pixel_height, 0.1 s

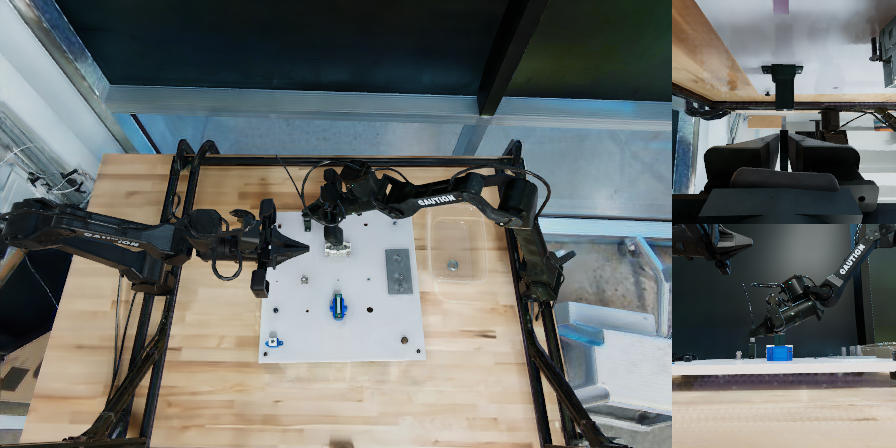R -78 933 469, -91 42 -1, 1 0 -100, 8. Camera 1033, -1 90 43, 100 1 0

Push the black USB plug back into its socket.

R307214095499501500492
